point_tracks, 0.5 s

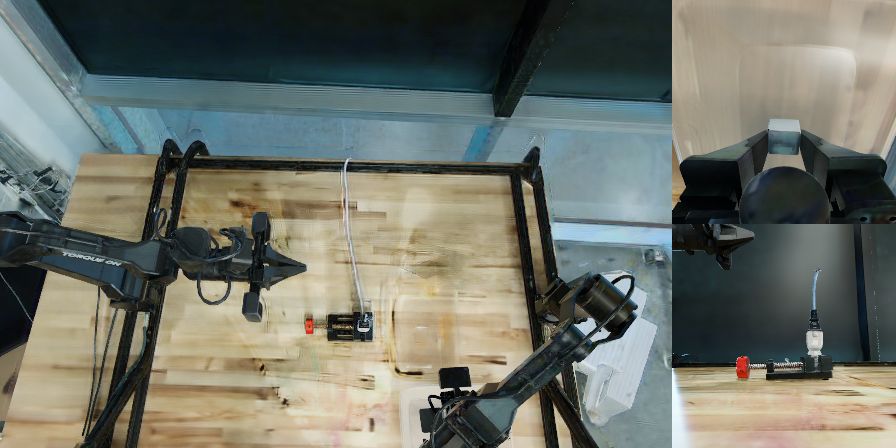R 240 400 972, 2 40 92, 6 91 -40, 29. Camera 1082, 0 -40 -91
0: (467.3, 417.8, 0.862)
1: (451.5, 406.6, 0.981)
2: (455.3, 432.2, 0.962)

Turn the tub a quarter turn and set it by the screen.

0: (464.5, 421.6, 0.870)
1: (450.1, 417.5, 0.984)
2: (451.6, 428.0, 0.976)
